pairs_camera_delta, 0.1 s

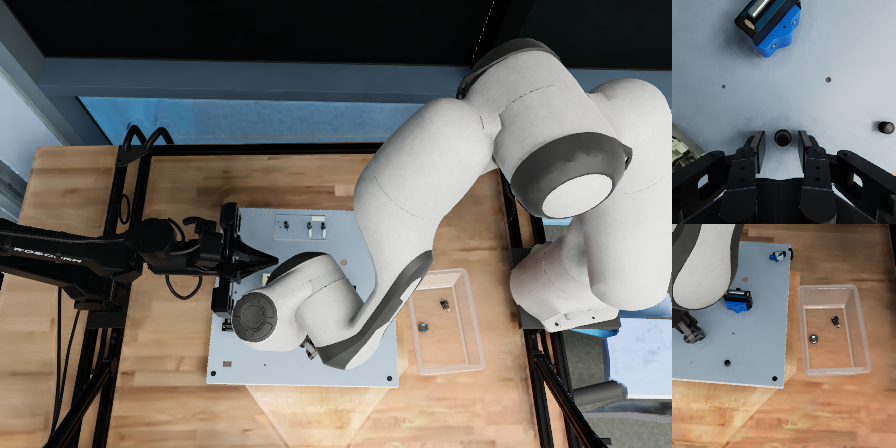R -67 211 1022, 14 25 96, 65 71 -28, 30. Camera 1080, 1 -39 -92

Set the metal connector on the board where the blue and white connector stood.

position x=+10 y=-15 z=-31 rotation rx=+0.0 ry=+1.1 rz=+0.5 grip=-1
